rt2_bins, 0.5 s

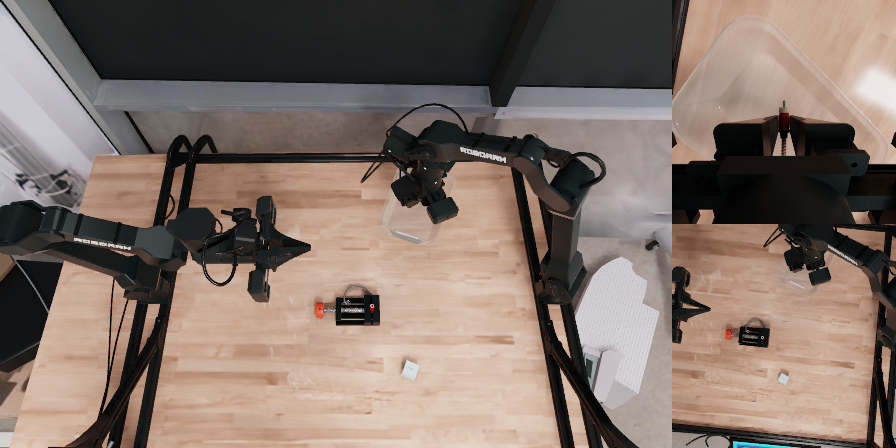R 277 -217 61, -7 -4 -100, -39 92 -1, 10. Camera 465 327 1033, 3 -44 -90, -100 -1 -2

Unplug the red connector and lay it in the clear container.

0 127 127 108 128 129 129 255
